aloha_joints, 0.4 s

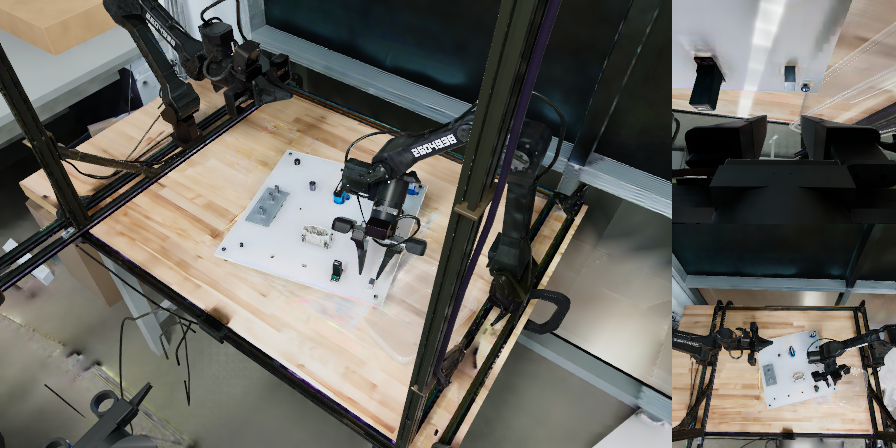R joints 4 99 56 -56 -42 -105, 244 134 85, -16 66 -73, -96 -26 -3, 30. Camera -58 674 903, 39 -55 -74, -81 -58 0
[0.077, 1.726, 0.980, -0.969, -0.740, -1.827, 0.38]

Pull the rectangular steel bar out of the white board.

[0.075, 1.736, 0.970, -0.954, -0.739, -1.836, 0.37]
